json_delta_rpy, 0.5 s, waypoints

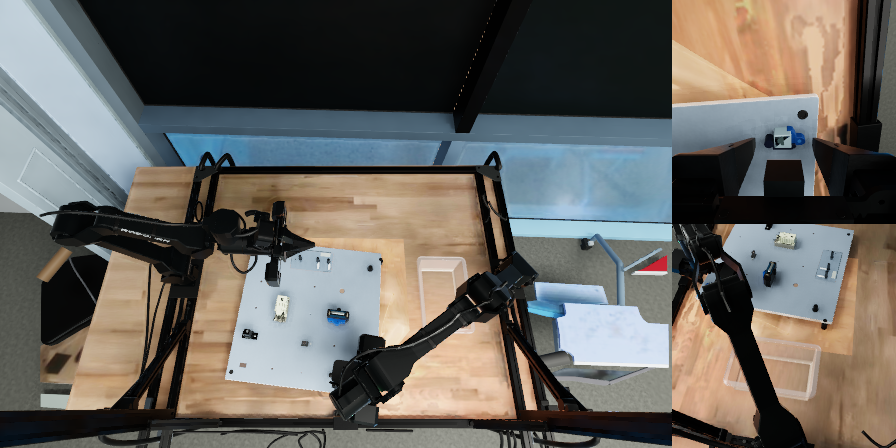R 412 273 54, 14 -2 -99, 14 99 0, 57. Camera 469 334 1036, 1 -44 -90, -100 -2 -1

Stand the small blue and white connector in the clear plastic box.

{"arm": {"position": {"x": -0.3, "y": 1.4, "z": -7.0}, "rotation": {"roll": 0.0, "pitch": 0.0, "yaw": 0.5}, "grip": 0.73}}
